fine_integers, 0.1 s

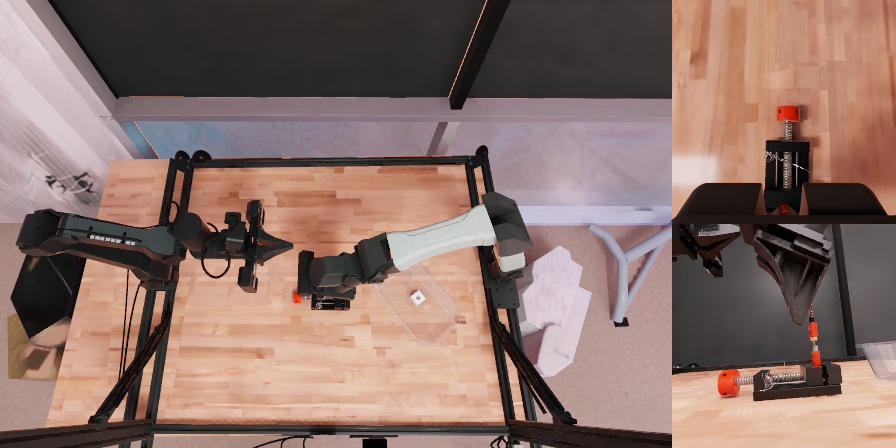R 442 71 100, 46 -1 -89, -1 -100 1, 3. Camera 461 319 1074, -2 -40 -92, -100 1 2
44201,7128,10032,30456,-75,7338,274

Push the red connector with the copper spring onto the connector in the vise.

44112,7121,9903,30505,-100,7320,0
